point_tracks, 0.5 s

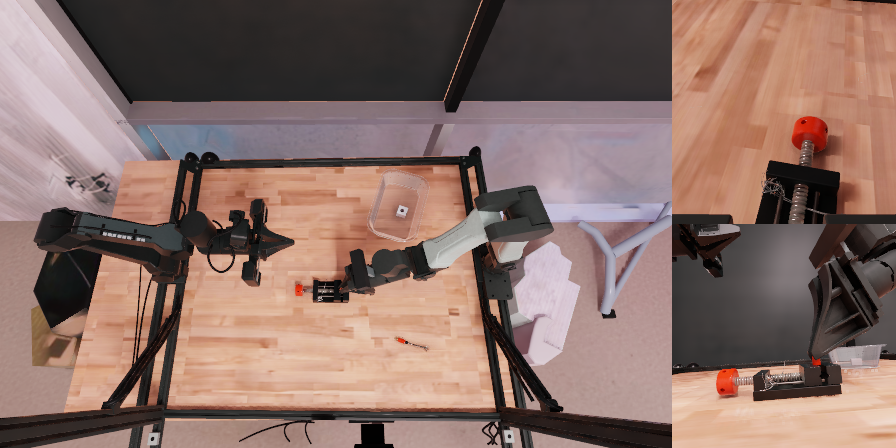R 19 175 1033, -87 32 37, -17 -91 39, 8. Camera 1068, 0 -39 -92
0: (384.4, 277.1, 0.988)
1: (344.1, 294.2, 1.027)
2: (342.3, 284.1, 1.038)

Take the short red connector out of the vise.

0: (387.1, 272.8, 0.950)
1: (345.1, 289.3, 0.992)
2: (343.8, 281.8, 0.999)
